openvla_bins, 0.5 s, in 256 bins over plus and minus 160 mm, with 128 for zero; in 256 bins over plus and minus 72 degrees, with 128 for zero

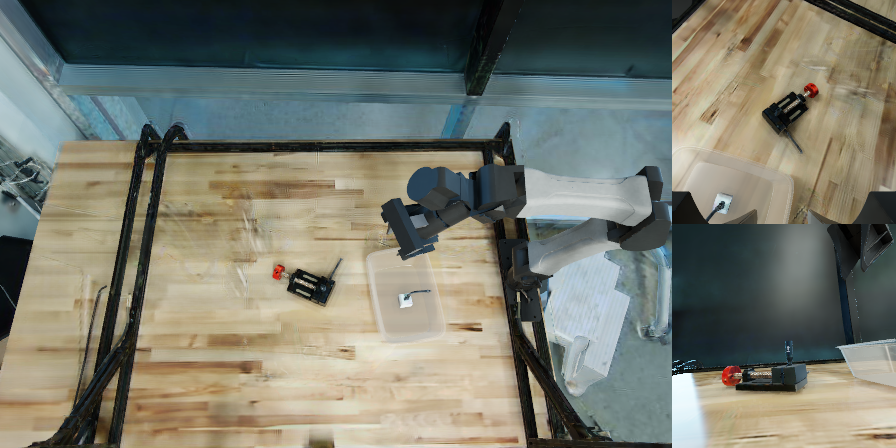R 121 35 921, -65 43 63, -40 -89 20, 44. Camera 1071, 1 -40 -92

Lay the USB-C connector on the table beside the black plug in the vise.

149 142 165 124 100 75 103
